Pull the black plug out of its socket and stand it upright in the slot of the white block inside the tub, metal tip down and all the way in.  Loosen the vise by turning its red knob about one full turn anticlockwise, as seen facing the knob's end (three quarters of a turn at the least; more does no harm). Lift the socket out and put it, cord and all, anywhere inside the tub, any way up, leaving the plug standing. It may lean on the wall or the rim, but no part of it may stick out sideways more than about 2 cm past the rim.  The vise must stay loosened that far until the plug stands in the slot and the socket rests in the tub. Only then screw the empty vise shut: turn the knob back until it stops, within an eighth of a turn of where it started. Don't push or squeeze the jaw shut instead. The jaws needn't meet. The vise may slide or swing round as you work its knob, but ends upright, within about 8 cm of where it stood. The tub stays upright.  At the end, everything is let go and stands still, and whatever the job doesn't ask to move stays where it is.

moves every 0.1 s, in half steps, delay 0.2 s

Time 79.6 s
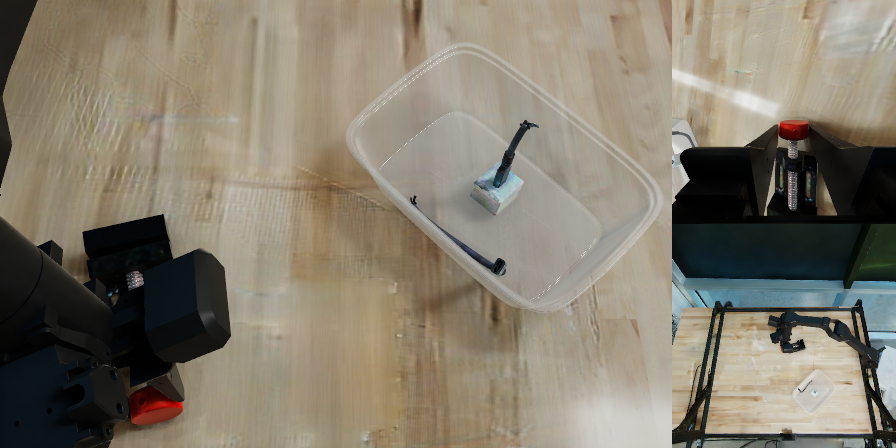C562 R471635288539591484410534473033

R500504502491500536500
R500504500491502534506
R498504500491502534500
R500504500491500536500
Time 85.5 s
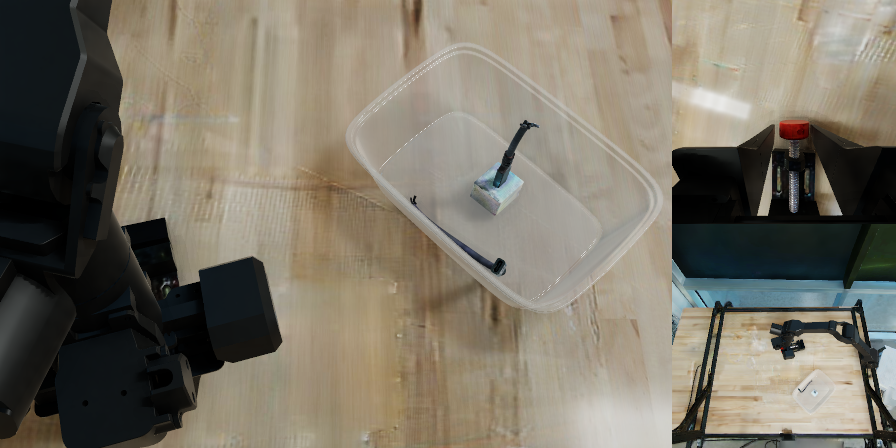C562 R471635288516596477404509472042

R502498500509500466500
R500498498505500480486
R500500500502500494486
R500500498498500512495
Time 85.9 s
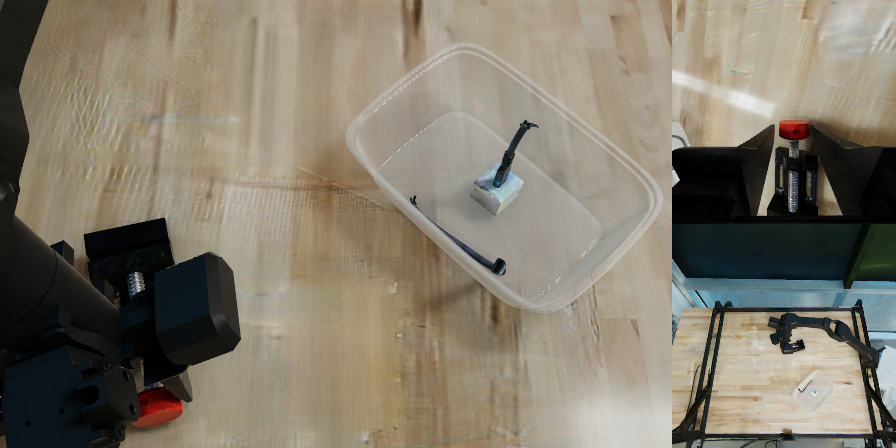C562 R471635288537591483409532474037

R500500500493500522500
R500502500493500528500
R498502500493500528506
R498502500495500516500
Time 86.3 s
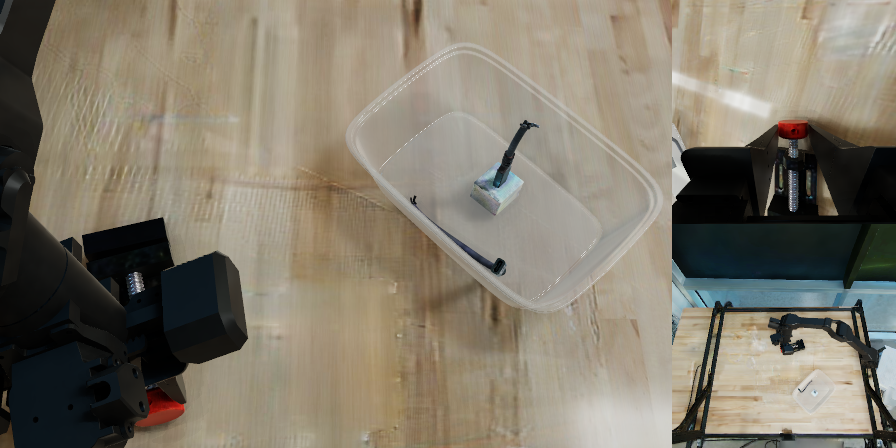C562 R471635288530594482407524473032

hold
hold
hold
hold
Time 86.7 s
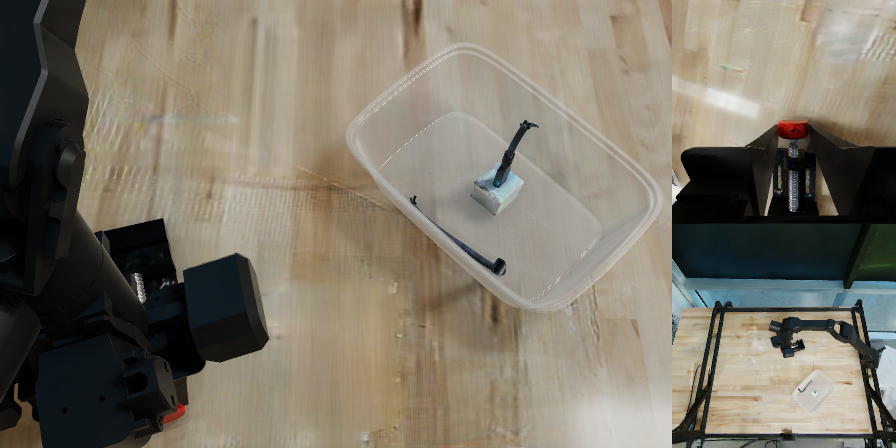C562 R471635287521595479405514472032

R500500500498500512500
R500500502495502522500
R500500500493502526500
R500502500493500526500
R500502502493500526500
